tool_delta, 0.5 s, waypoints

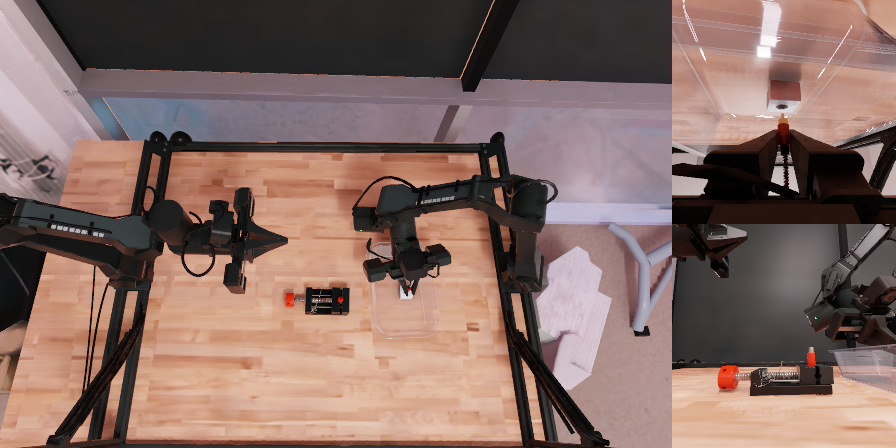R 210 986 265, 19 71 -68, 97 -4 23, 10. Camera 1037, 4 92 40, 100 -4 0

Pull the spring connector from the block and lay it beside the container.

R473501473500500500490
